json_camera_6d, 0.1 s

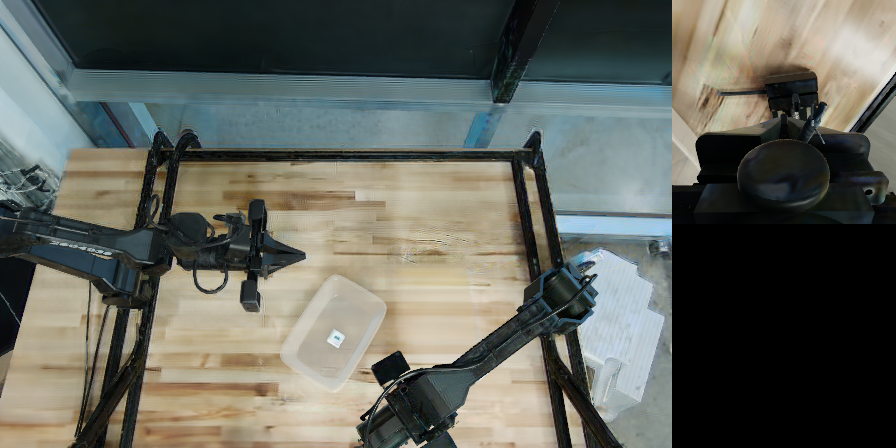R 131 340 878, 1 43 90, 47 80 -38, 6. Camera 1051, 0 -42 -91
{"arm": {"position": [0.131, 0.340, 0.878], "rotation": [0.882, -0.428, 0.196, 0.471, 0.796, -0.380], "gripper": 0.006}}

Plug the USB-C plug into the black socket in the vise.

{"arm": {"position": [0.134, 0.344, 0.878], "rotation": [0.860, -0.464, 0.212, 0.510, 0.776, -0.371], "gripper": 0.000}}
